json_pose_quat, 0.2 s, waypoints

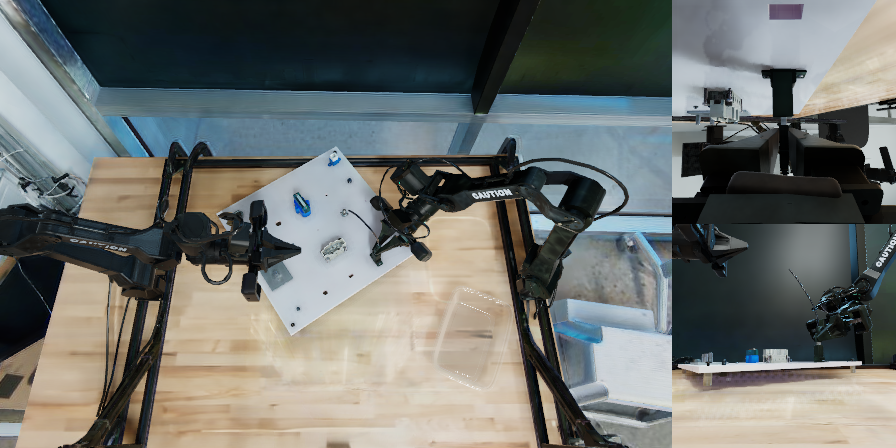R 365 -81 95, 70 50 -51, -55 83 5, 7. Camera 463 293 1046, 0 -42 -91, -100 2 -1
{"arm": {"position": [0.365, -0.081, 0.095], "rotation": [0.468, -0.241, 0.835, 0.162], "gripper": 0.007}}

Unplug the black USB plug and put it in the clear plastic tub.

{"arm": {"position": [0.367, -0.081, 0.102], "rotation": [0.477, -0.230, 0.835, 0.153], "gripper": 0.000}}
